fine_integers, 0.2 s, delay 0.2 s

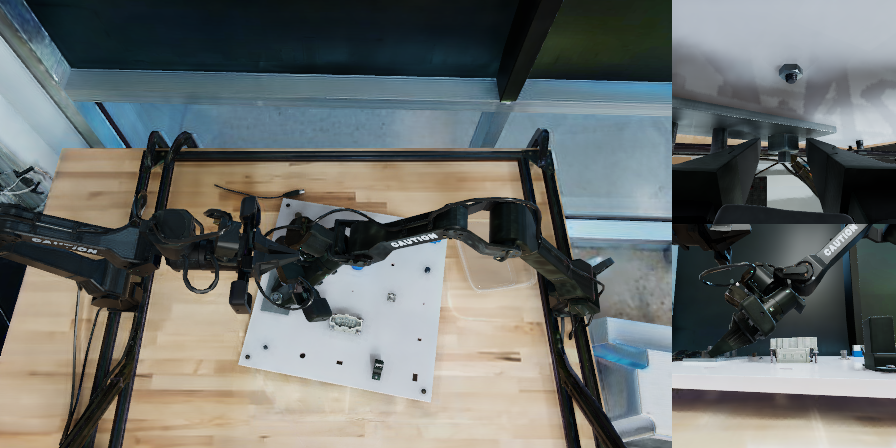R 589 -12 45, 70 32 -64, -40 92 2, 35. Camera 461 294 1020, 1 -43 -90, -100 0 -1
58863,-1154,4491,-4492,22320,2405,3536

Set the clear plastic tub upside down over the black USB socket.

55156,-2216,8890,-4377,22576,2194,4791
